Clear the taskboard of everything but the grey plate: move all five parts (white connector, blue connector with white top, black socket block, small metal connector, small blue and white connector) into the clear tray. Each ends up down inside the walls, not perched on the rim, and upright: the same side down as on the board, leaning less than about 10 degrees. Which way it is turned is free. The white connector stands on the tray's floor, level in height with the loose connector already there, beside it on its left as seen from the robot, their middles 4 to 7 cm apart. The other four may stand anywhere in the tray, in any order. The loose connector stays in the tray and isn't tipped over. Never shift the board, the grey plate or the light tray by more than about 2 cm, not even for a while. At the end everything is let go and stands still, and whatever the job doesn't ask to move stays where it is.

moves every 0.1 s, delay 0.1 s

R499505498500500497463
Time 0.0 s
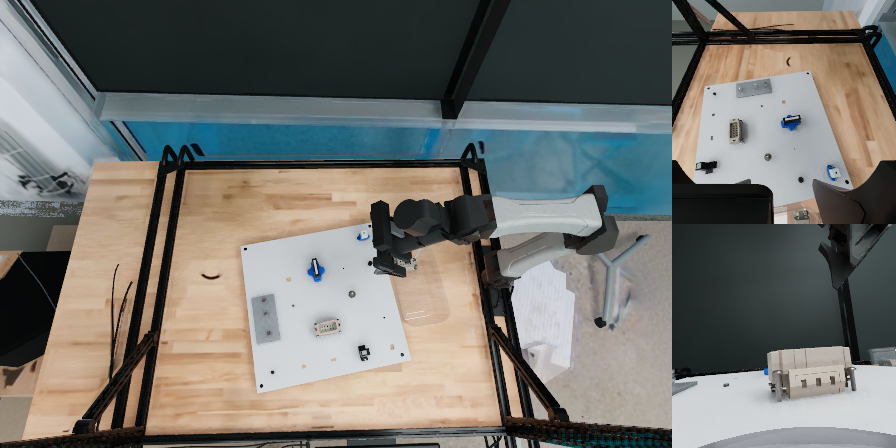C566 R520710324430572496498504600074

R497510496500499494463
R494523492501499487476
R492538487502498479500
R494554484502498471507
R500561485503499467500
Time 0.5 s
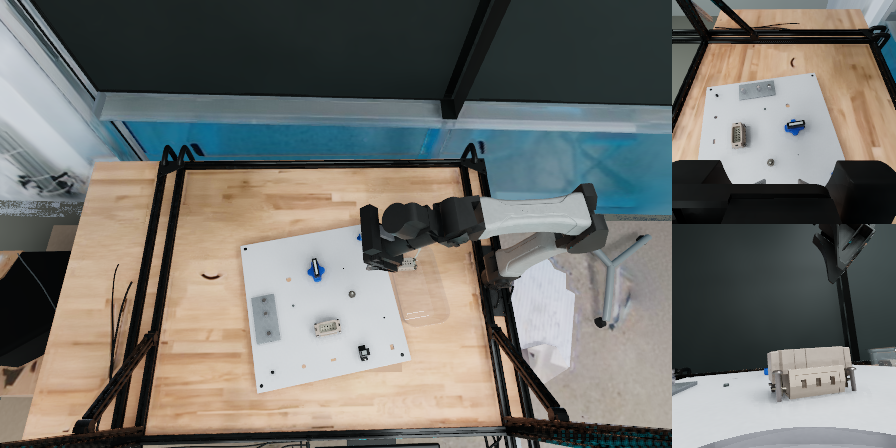C566 R514714320436577494495504600037

R507547492503500473500
R509541494504500475500
R510536495504501477500
R506536494504500478500
R510534495503500480500
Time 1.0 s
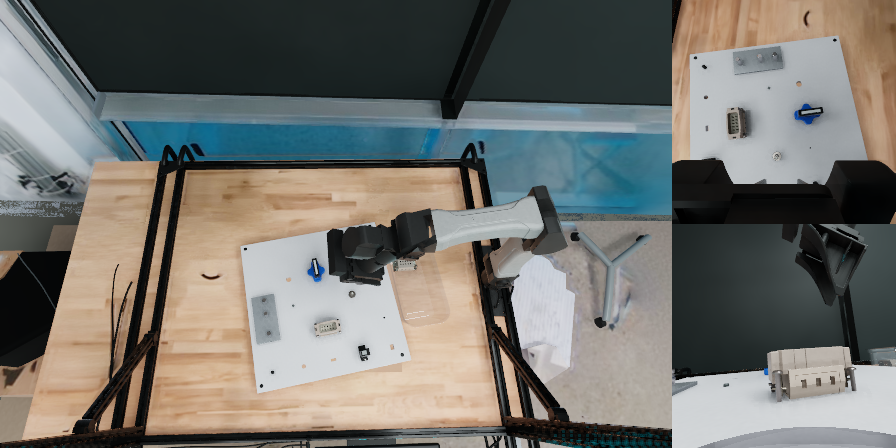C566 R510726316456589494494504600037

R513532497503501480500
R513527497503501482500
R510525497503501484500
R511525497503500484500
R513524498503500485500
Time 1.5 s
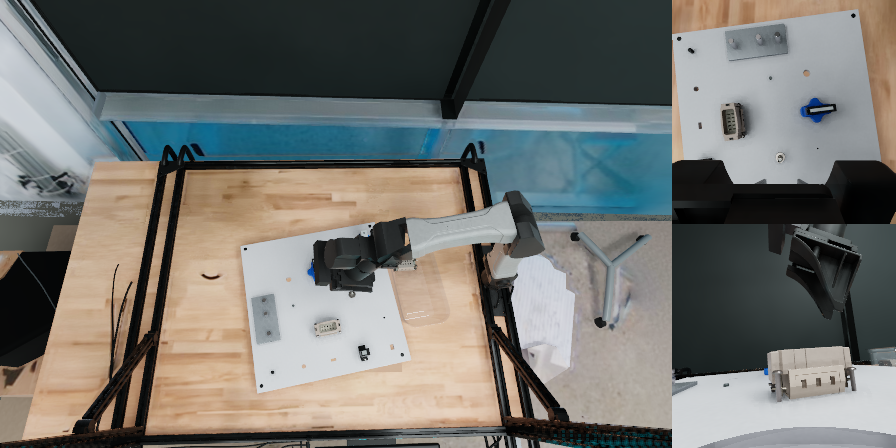C566 R509732314467594494493504600037

R512524498503500485500
R512523497503500485500
R512522497503500486500
R513519499503501488500
R514517500503501489500
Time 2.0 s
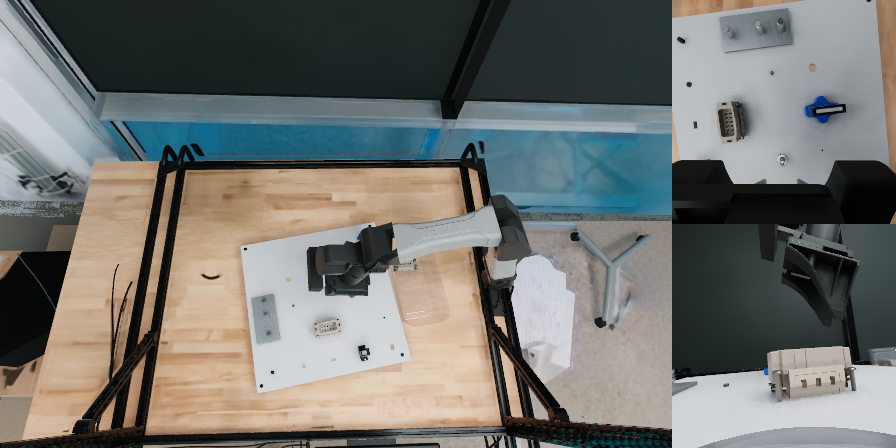C566 R509735313473596494493504600037

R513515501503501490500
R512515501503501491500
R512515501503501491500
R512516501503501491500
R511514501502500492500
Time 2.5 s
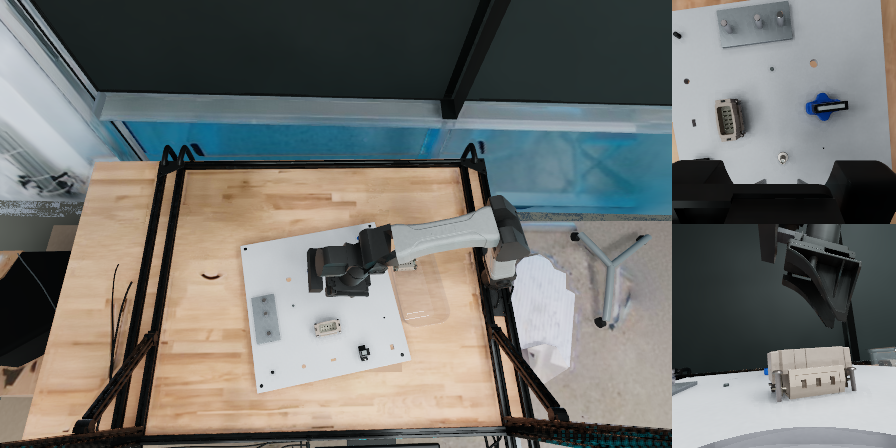C566 R510737313476597495493503600037

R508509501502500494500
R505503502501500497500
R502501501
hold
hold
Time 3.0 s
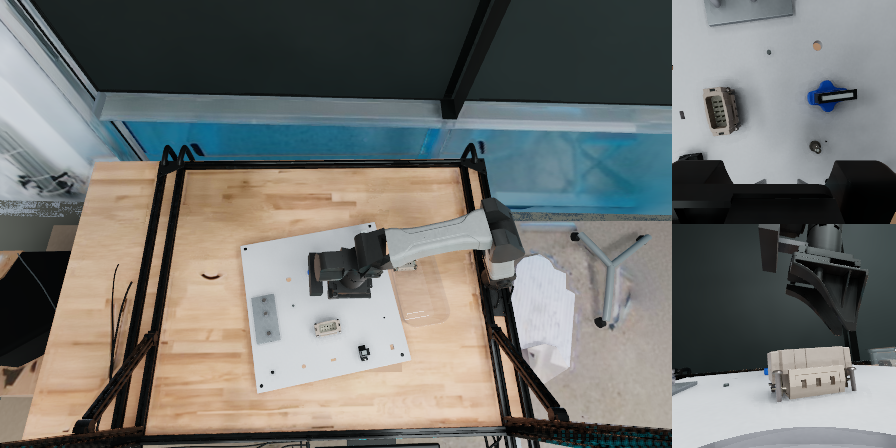C566 R512739313482598497494502600037

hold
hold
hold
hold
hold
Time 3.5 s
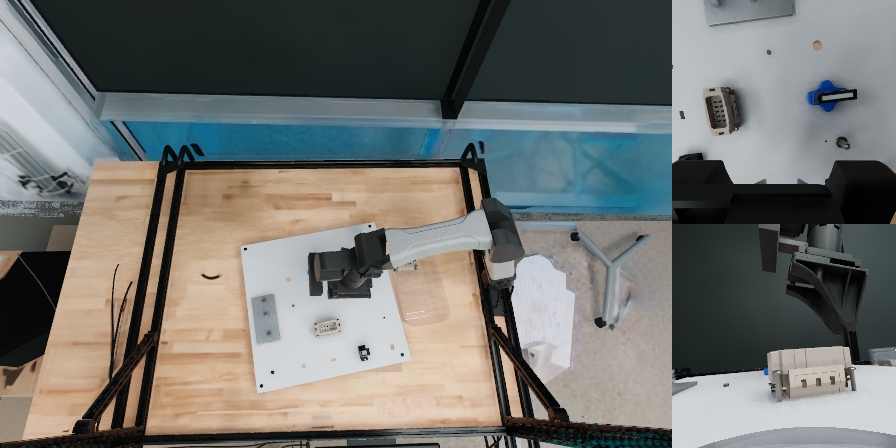C566 R512739313482598497494502600037

R497500507500501501500
R495501514499502501500
R492502528499504500500
R488502539499505501500
R487502539499505501500
R487506537498503501500
R486509532498501501500
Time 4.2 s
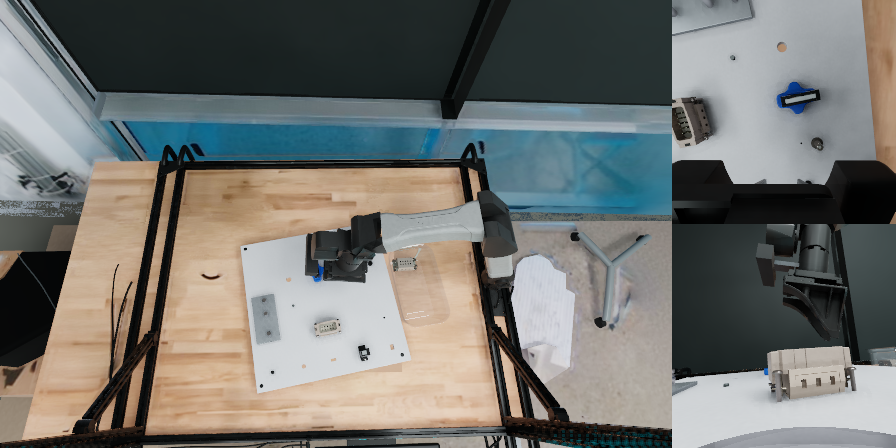C566 R510740326482598499503501600037

R488509524
R488514517498499502500
R487516509497498503500
R486517504497498504500
R488517503497498504500
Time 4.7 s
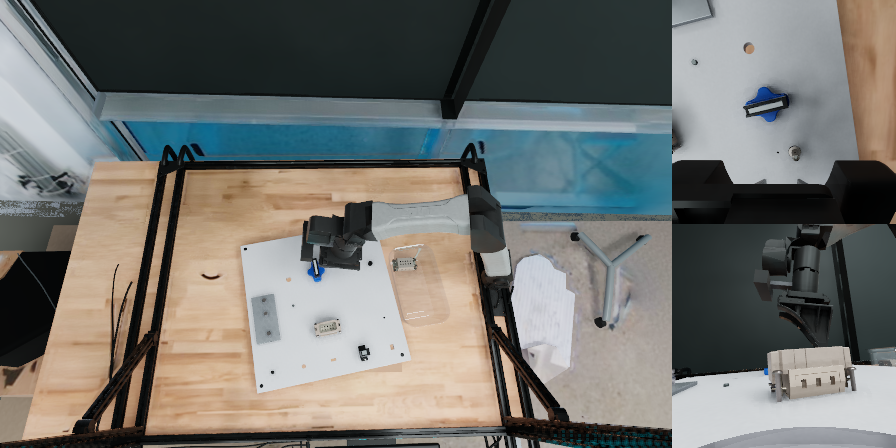C566 R507745332484599500505501600037

R490517503497499503500
R493517503497499502500
R494517503498499502500
R496518502
R496516502
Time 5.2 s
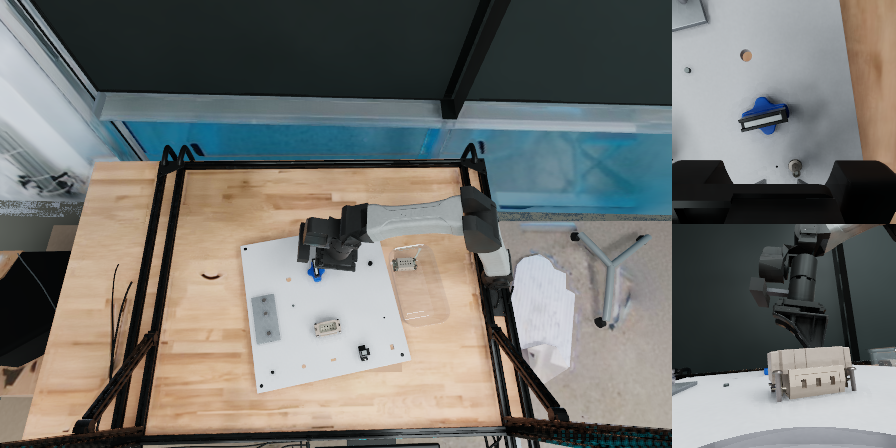C566 R506749333482598500505501600037

R496514501
R495514499500499501500
R496514500
R496514500
R496514501
R496514501
R496514501
R496514501
R496513500
R496513500
R496513501
R496513501
R496513500
R496513500
R496513500
R496509501
R497505500
R497496504
R498488507499500501500
R498483511499501501500
R498480515499502500500
R500481514
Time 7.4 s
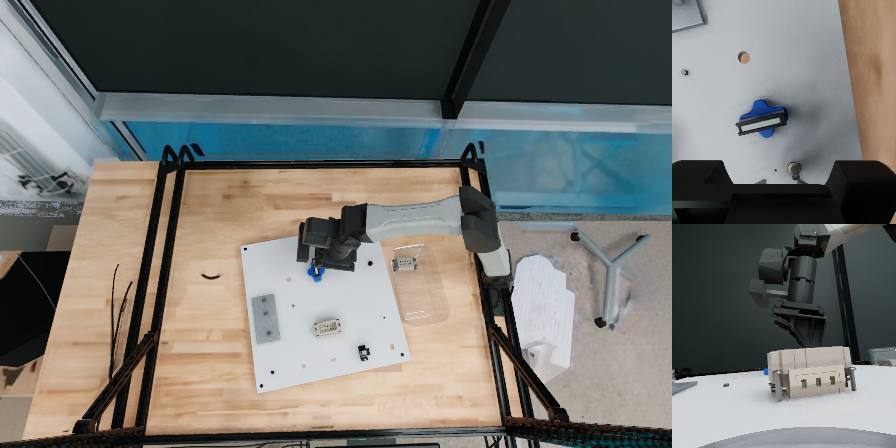C566 R504748334480598500506501600037

R504484509
R507489503
R508490500499498498500
R507490500
R506490500
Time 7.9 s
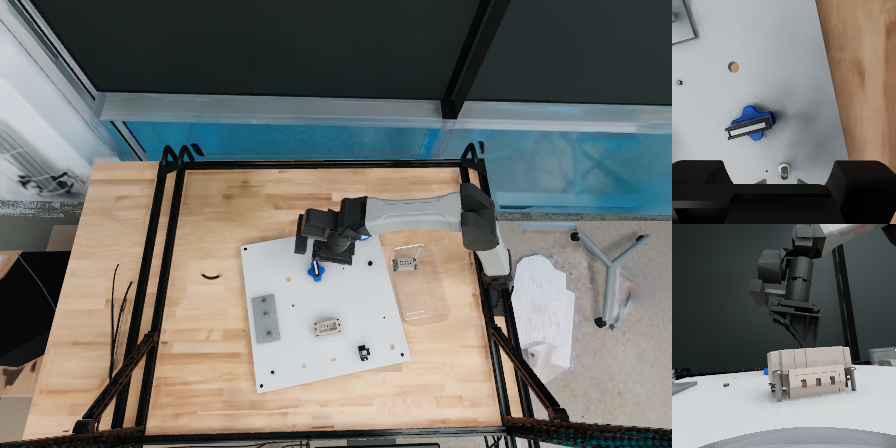C566 R504747337480598501507501600037

R505490500
R503490501
R501492501
R500494501
R499494501
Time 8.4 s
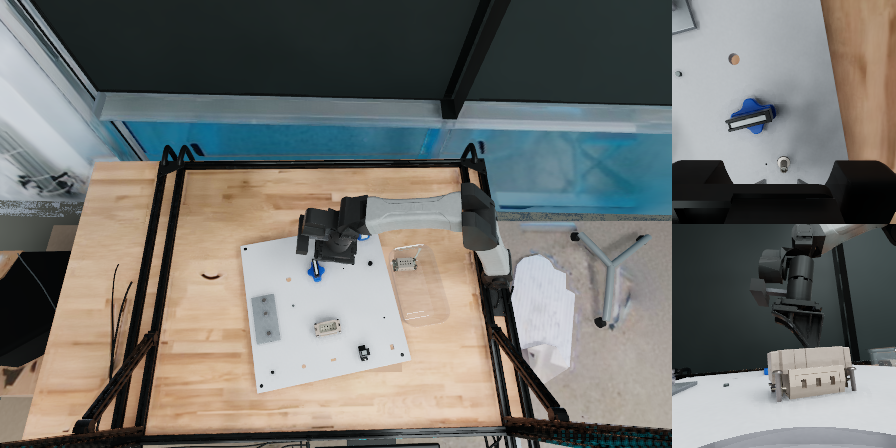C566 R505746337483599500506501600037

R498494500
R498494500
R498494500
R498495500
R498495500
R498496500
R499497500
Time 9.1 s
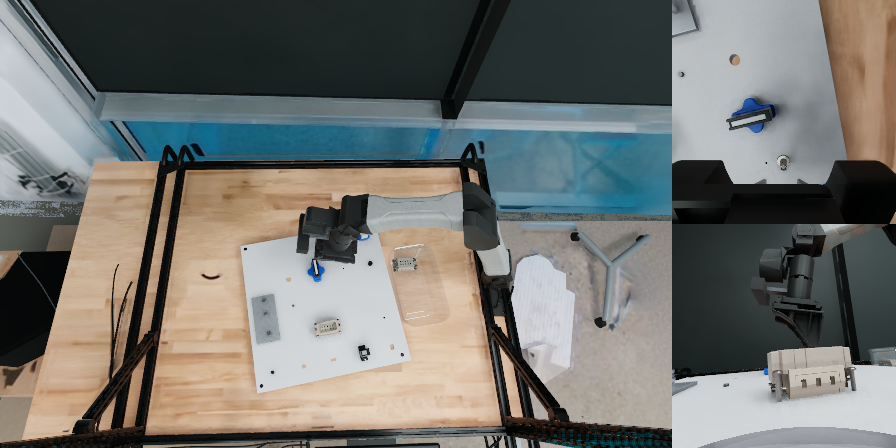C566 R505745337482598500506501600037

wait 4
R499506500
R498510501
R496515501
R496519502
R495522502
R497525502
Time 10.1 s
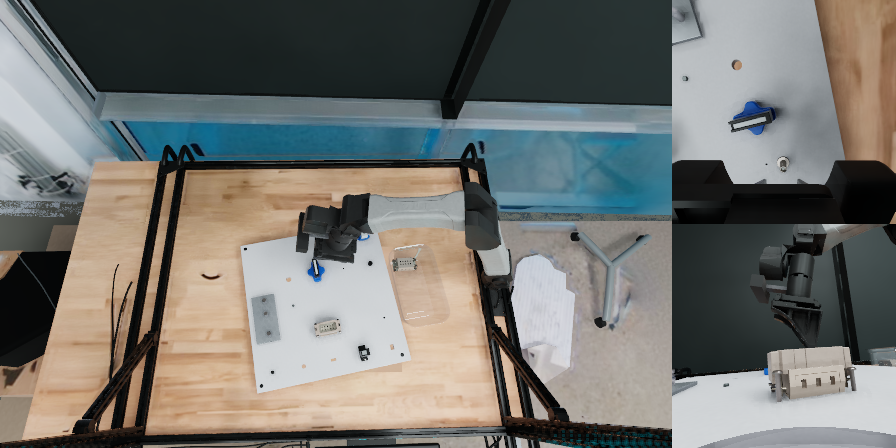C566 R504745337479598500506501600037

R498526501
R499528501500501497500
R500530501499500496500
R500531500499500496500
R501531500499500495500
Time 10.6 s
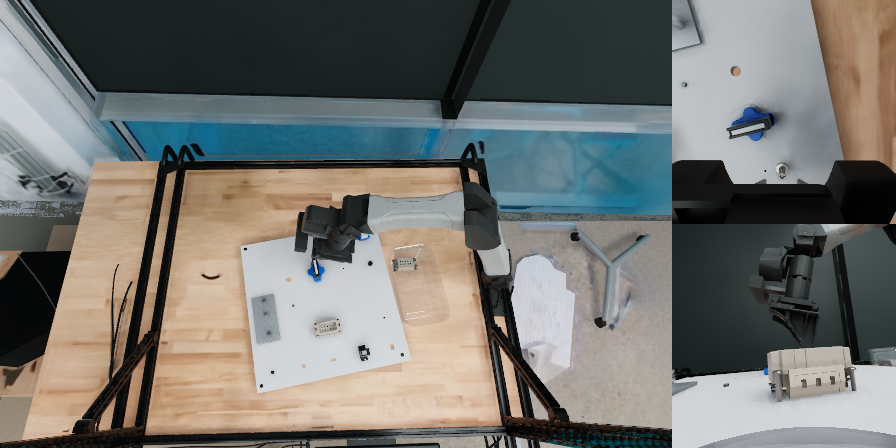C566 R502745338477597500506501600037

R503530500500500495500
R503530500500500494500
R504530500500500494500
R504529500499500494500
R505526500500500494500
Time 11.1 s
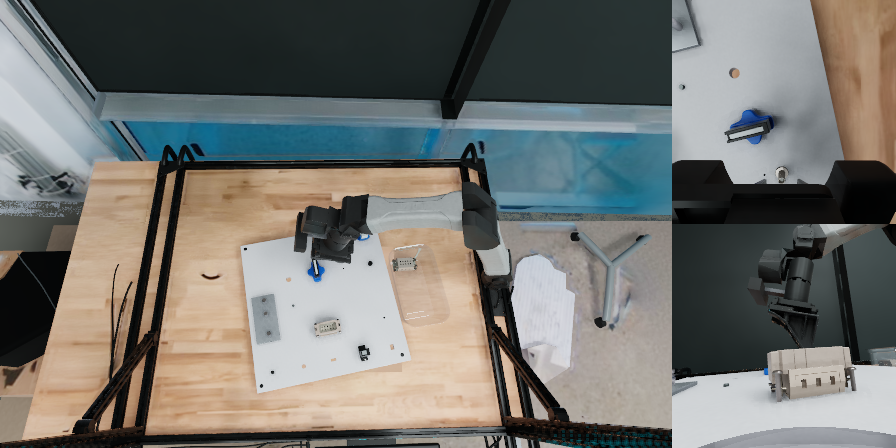C566 R502749338478598500506501600037

R503517500500500496500
R500506500
R497498500
R497498500
R497498500
R497498500
R497498500
R497498500
R497498500
R497498500
R497498500
R497498500
R497498500500500502471
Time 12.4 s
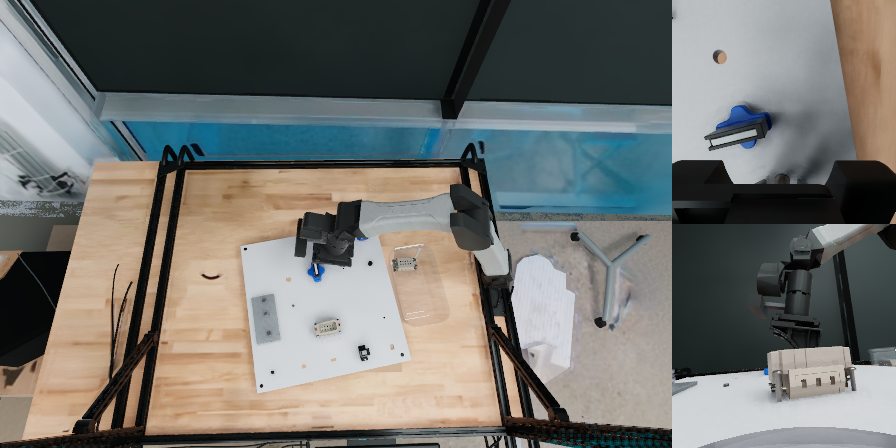C566 R504754337483599499506502600037

R498498500500500502471
R501498500500500500485
R505498499500500498493
R507499499500500498493
R507499499500500498493
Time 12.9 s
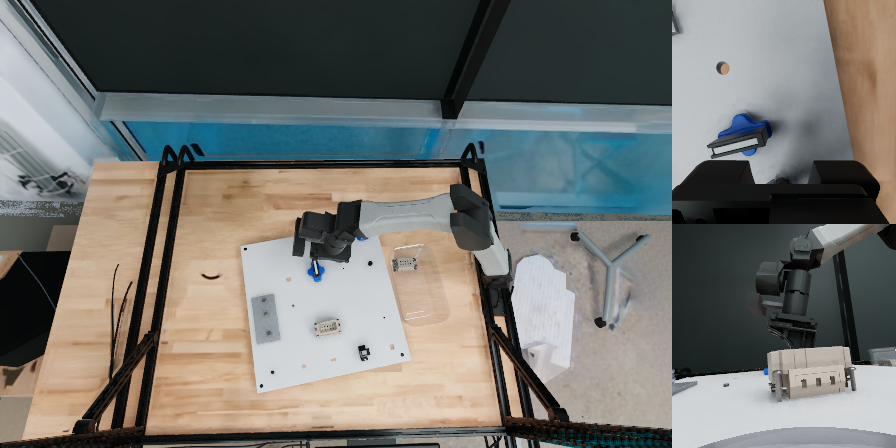C566 R501753338479598500506502600015

R508494499
R509489499
R518476496499499497490
R526462493500498497490
R536456489500497498490
R542457487500495500490
R547465484500494498490
R550478482500493496490
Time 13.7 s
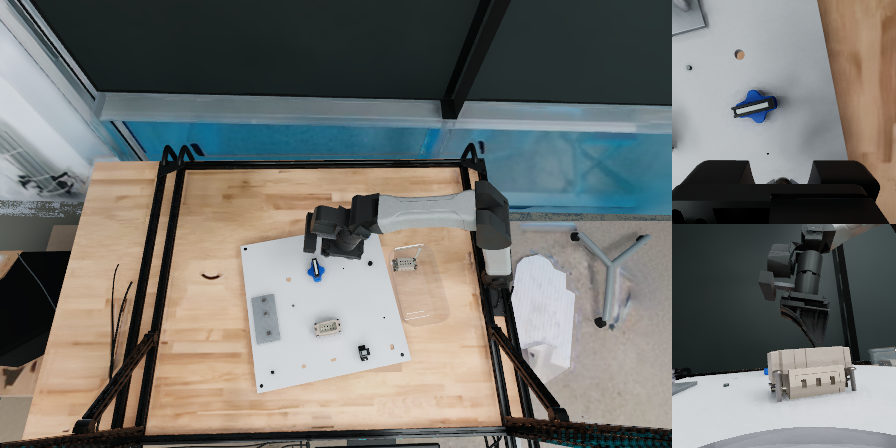C566 R512741335478598499504501600015

R550487482500493496490
R552492482500492496490
R541492487500494497490
R538491487500494498490
R539492486500494499490
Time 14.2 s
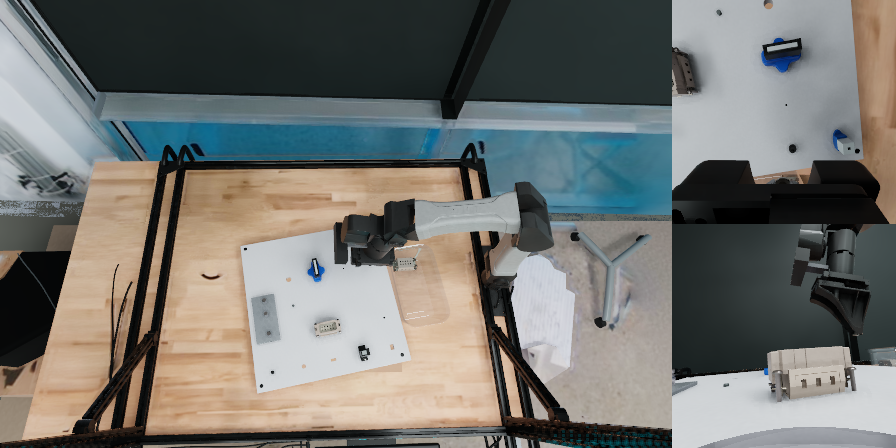C566 R528737329481598498497501600015

R546493484500493498490
R538493487500494499490
R537493487500494499490
R539495487500494498490
R542496487500494497490
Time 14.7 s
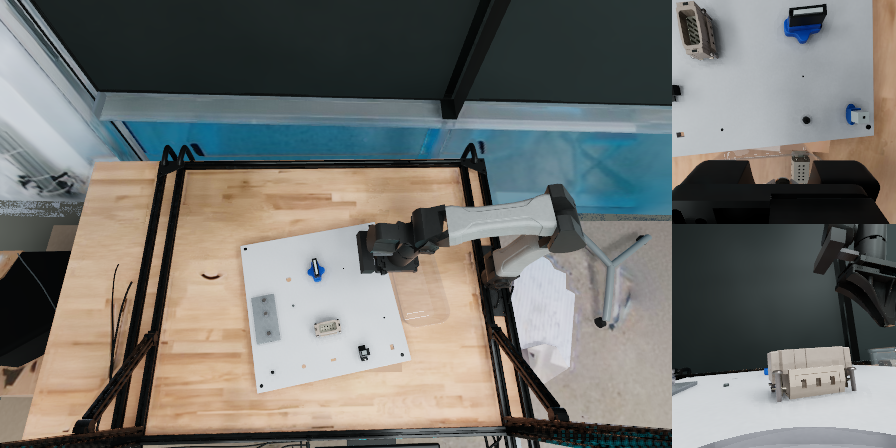C566 R541735324480598497490501599015

R539495488500495497490
R528496492500497497490
R525498494500498496490
R523499494500499496490
R525499494500499496490
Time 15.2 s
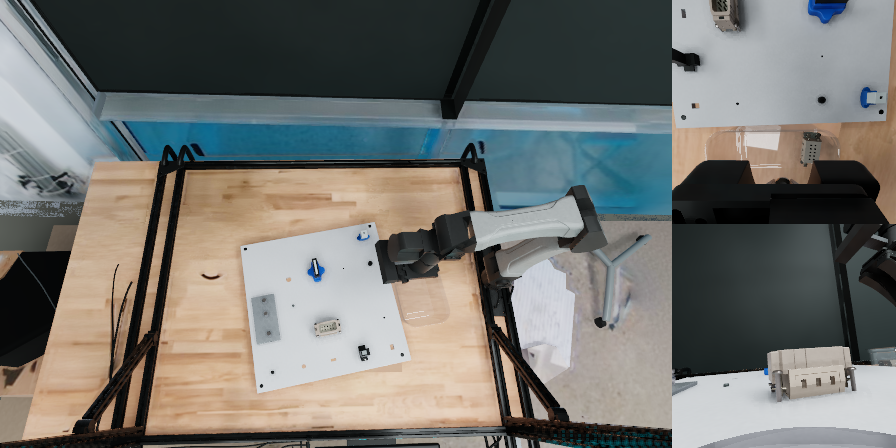C566 R550734320480598496484501599015

R523498494500499497490
R521498495500500497490
R519499496500500496490
R519500496500500496490
R519500497500500496490
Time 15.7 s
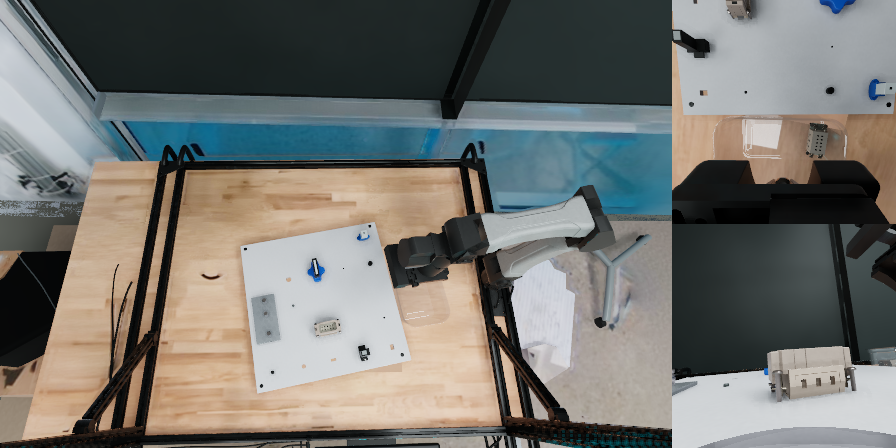C566 R555733319480598495481502598015

R518500497500501497490
R514500498500501497490
R512500498500501497490
R510501499500501497490
R510501499500501497490
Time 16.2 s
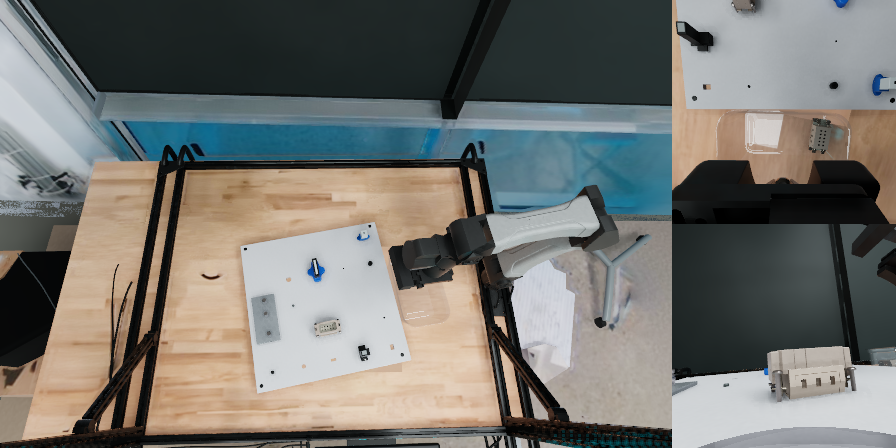C566 R557733318481598494481502598015

R510501499500501497490
R509500499500501497490
R508500499500501497490
R506500500
R503500500
hold
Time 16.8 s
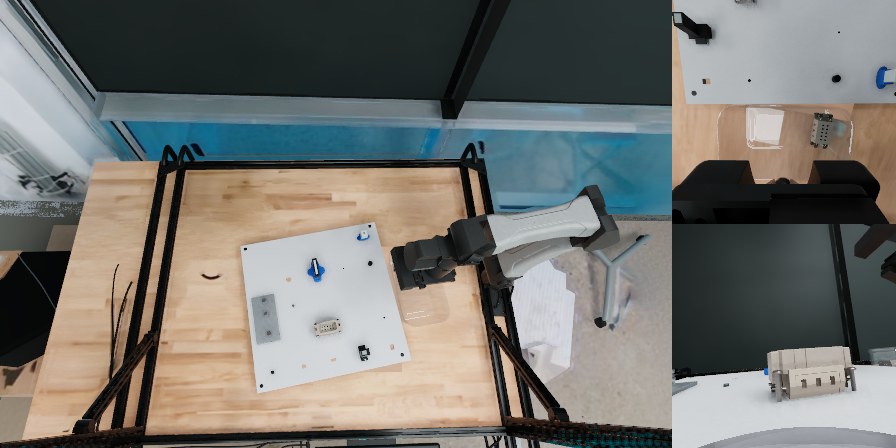C566 R559733318483598495482502598015

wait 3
R495503498
R491507496
R482515492500499501490
R473524489500498501490
R469533488
